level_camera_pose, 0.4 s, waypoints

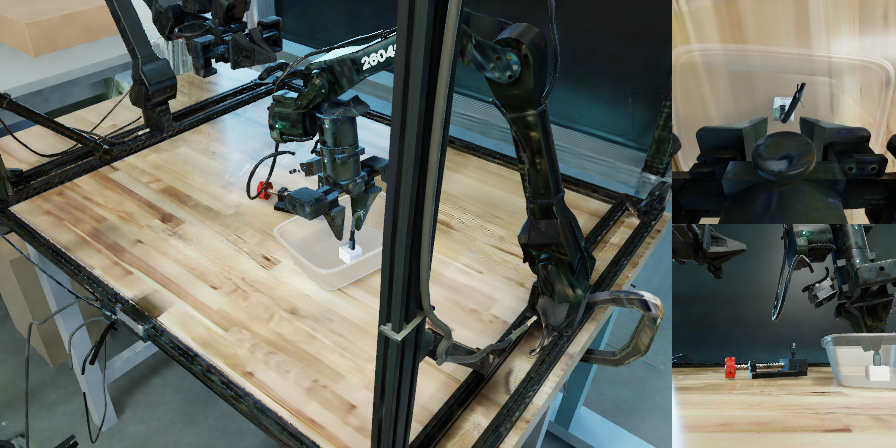R 20 542 749, 10 99 -12, -75 -1 -67, 36. Camera 601, 0 58 81, 100 0 0
R505636437510599488425499433036

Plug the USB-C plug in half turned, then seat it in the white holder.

R503616439510599488425499433040
